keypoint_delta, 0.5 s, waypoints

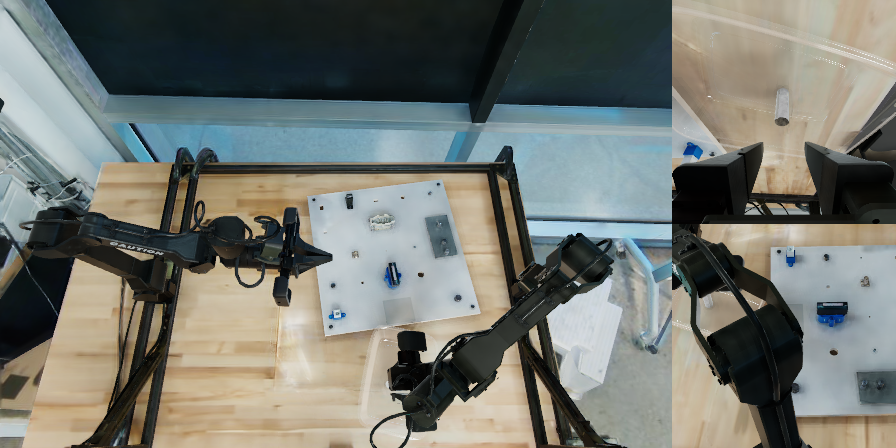R 127 948 82, -50 87 0, 4 2 -100, 41. Camera 1038, 0 90 43, 100 0 0

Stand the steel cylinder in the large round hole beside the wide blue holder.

R498542503505502495505502504
